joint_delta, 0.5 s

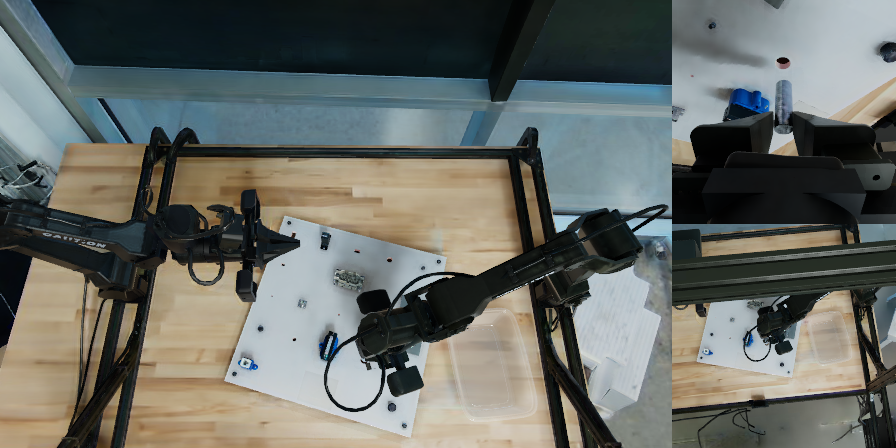R joints 19 102 71 -30 0 0, 407 140 105, 46 15 -87, -32 95 -1, 16. Camera 473 300 1024, 0 -42 -91, -100 0 0

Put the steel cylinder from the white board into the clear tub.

R537328386443484476484
